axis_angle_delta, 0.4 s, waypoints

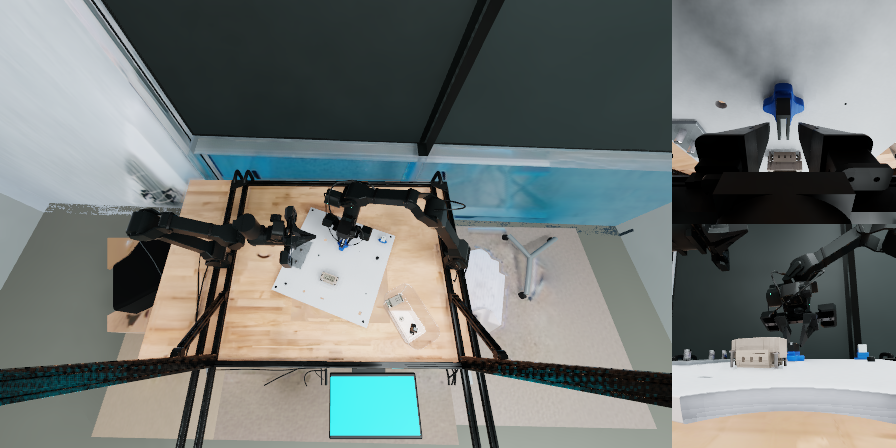R 439 -65 71, 17 46 -87, -94 35 0, 29. Camera 467 311 1029, 0 -42 -91, -100 -2 0

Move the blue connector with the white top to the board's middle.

position: 0.1 0.0 -0.3; rotation: 0.77 0.03 0.63 0.4; gripper: 0.0
